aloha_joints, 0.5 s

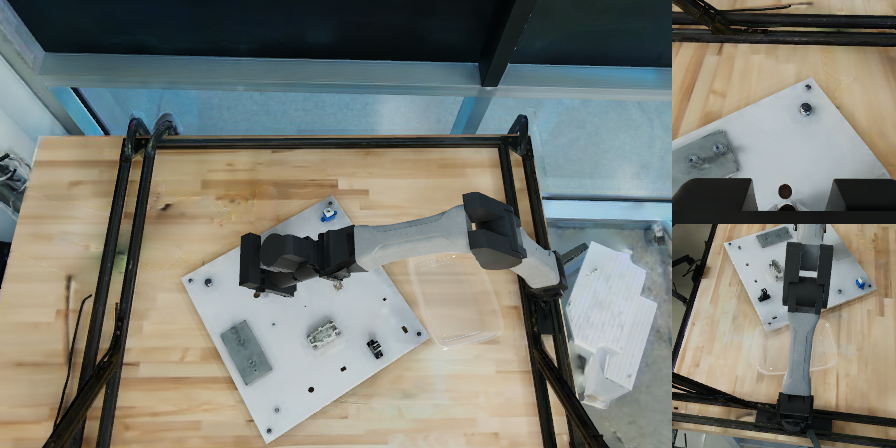R joints 1 128 103 -17 -1 0, 582 17 77, 74 3 -67, 4 -100 0, 13. Camera 451 300 1072, -1 -39 -92, -100 0 1
[0.026, 2.242, 1.800, -0.291, -0.010, -0.006, 0.18]

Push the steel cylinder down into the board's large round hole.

[0.029, 2.410, 2.169, -0.596, -0.008, -0.004, 0.00]
